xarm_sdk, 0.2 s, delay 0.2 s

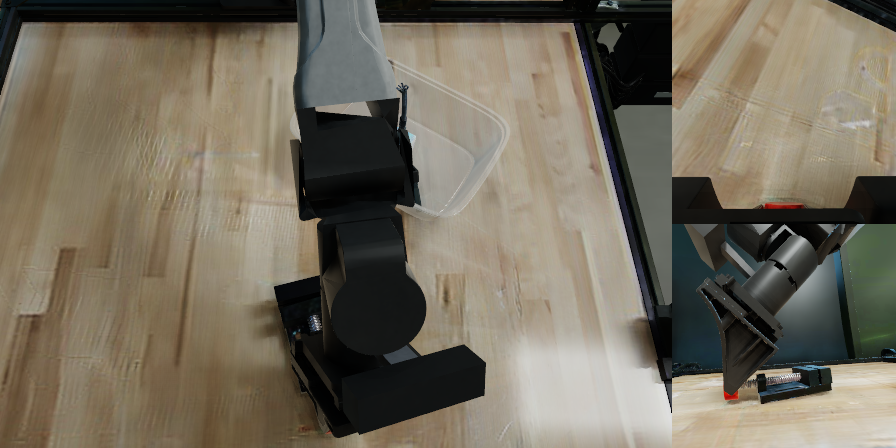R 533 52 29, 68 4 -73, 30 -93 22, 31. Camera 628 43 584, -45 0 -89, 0 100 0
arm.set_servo_cartesian([533.5, 52.2, 29.3, 162.9, -40.2, 29.2])
arm.set_gripper_position(359)

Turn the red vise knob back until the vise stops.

arm.set_servo_cartesian([530.0, 47.0, 31.5, 134.8, -32.5, 44.4])
arm.set_gripper_position(210)
